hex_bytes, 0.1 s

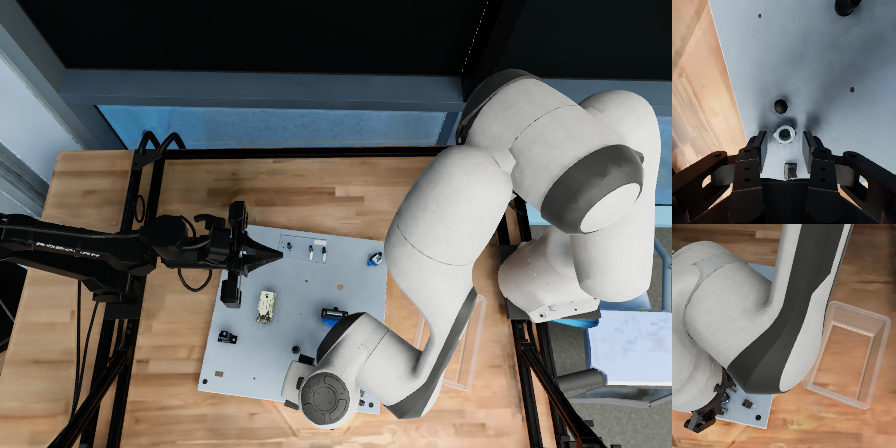R 19 1014 71, 8 99 10, 29 -12 95, 33. Camera 1070, 1 92 40, 100 -1 0

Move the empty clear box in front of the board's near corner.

7FE8067E78008008009B9
